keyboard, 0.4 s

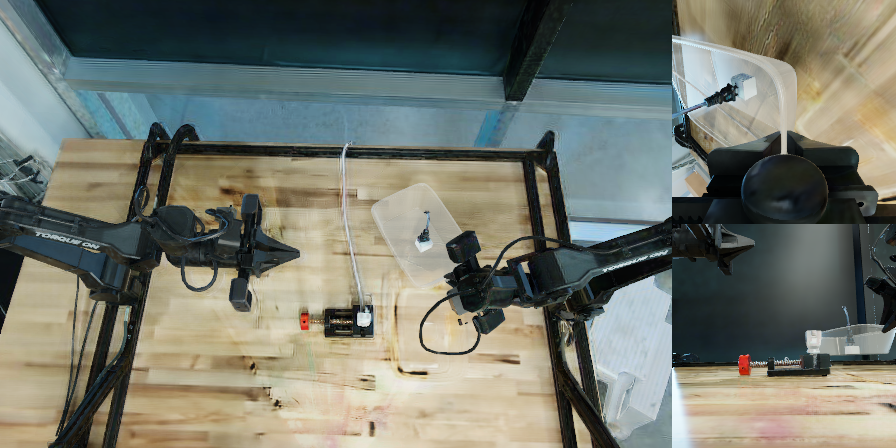R 221 928 317, -47 79 38, 37 57 -73, 5. Camera 1024, 0 91 42, 100 0 0

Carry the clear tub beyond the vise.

> a47 r11 s3 q3 x5
